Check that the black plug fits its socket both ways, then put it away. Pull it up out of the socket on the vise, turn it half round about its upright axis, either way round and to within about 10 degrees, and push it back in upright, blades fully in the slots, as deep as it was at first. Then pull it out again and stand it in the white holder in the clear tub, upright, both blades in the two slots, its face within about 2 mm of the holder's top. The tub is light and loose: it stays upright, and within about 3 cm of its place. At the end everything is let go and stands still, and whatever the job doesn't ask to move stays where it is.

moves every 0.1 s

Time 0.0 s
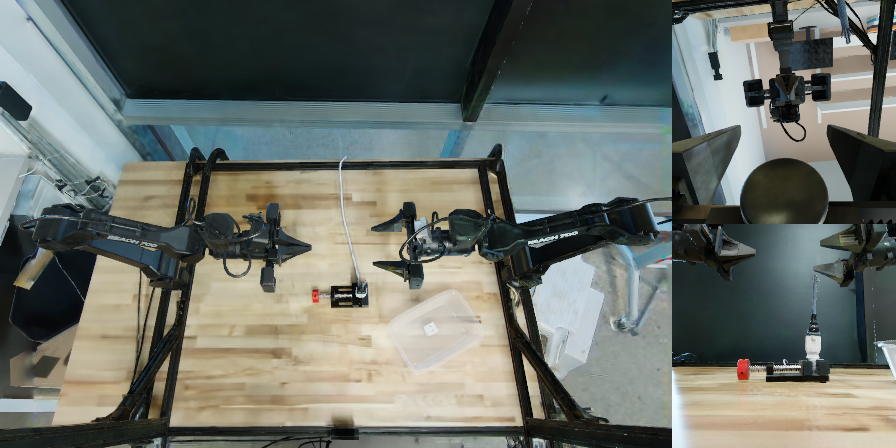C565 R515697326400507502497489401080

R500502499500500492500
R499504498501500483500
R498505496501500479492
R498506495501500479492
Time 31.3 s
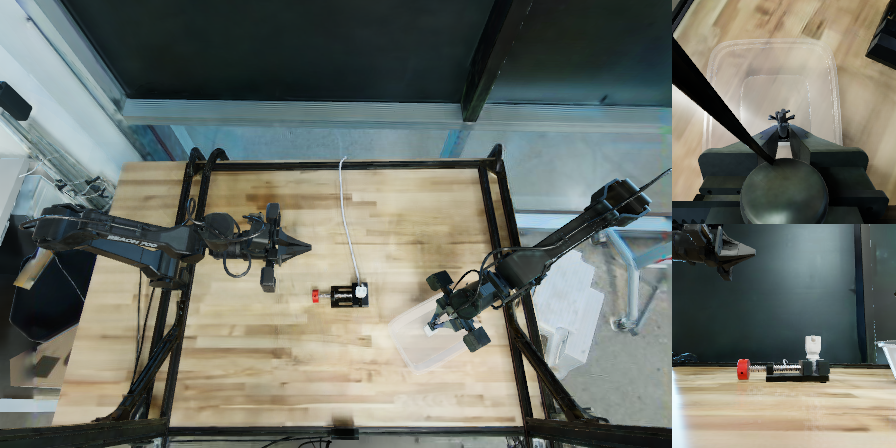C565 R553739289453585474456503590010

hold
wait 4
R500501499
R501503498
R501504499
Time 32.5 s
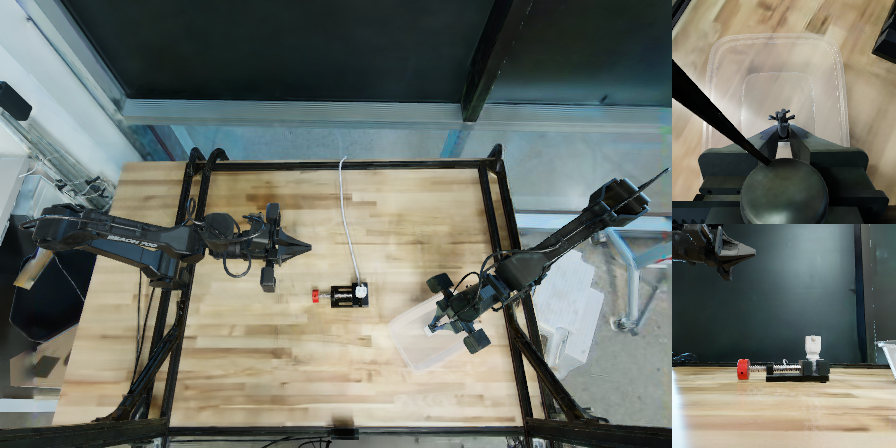C565 R554741288453585474455503589010

R500504501
R501506501
R500506500
R500504500
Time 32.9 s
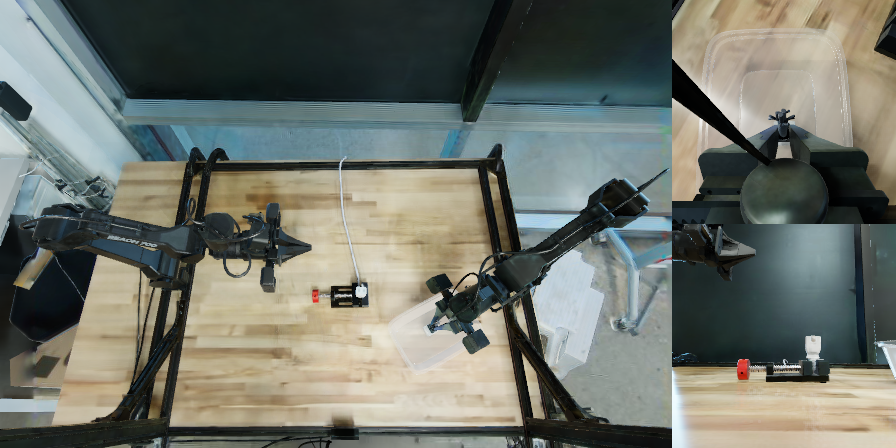C565 R554743289453585474455503589010

hold
hold
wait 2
R500503500
R500505500
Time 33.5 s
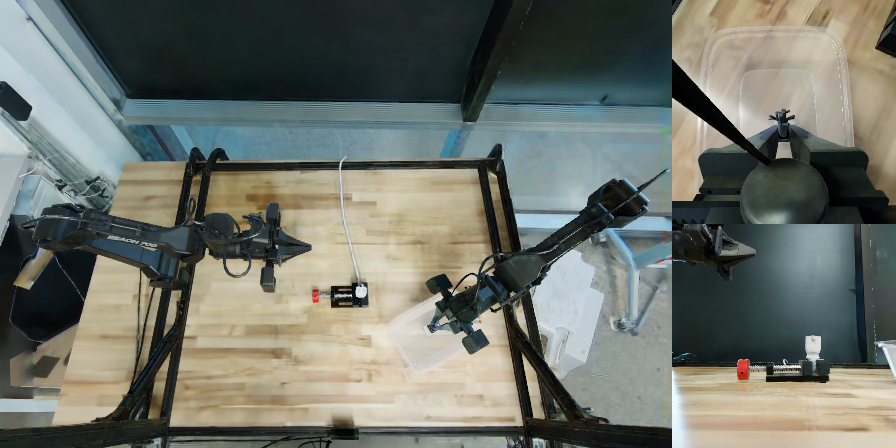C565 R554744289454585474455503589010

R500504500
R500503499
R500504499
R500504500
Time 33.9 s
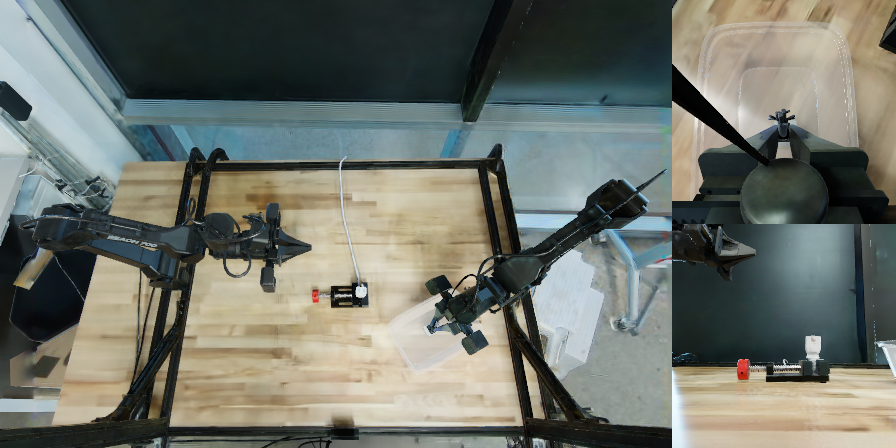C565 R554745288453585474455503589010

R499503500
R500503500
R501502501
R501502501
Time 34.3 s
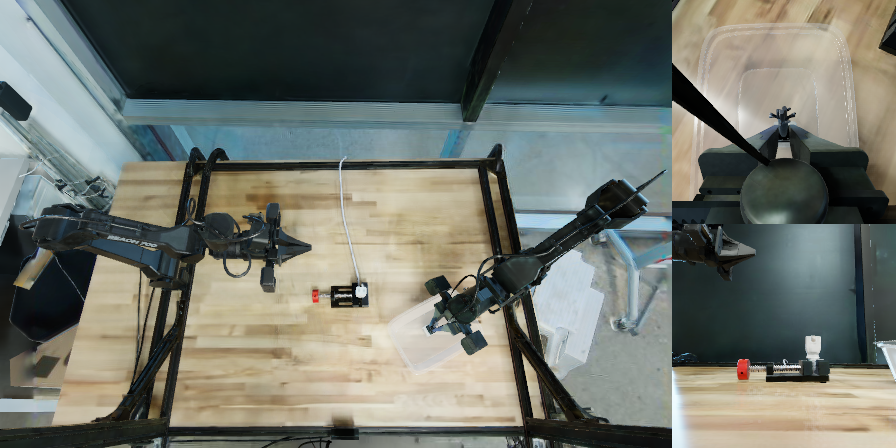C565 R553745288453584474455503589010

R501502501
R502502501
R501502500
R501502500
R501502501
hold
R501502501
R501502501
R501502500
R501502500
R501502501500500500524
R501501501500500500524
R501501501501500499519
hold
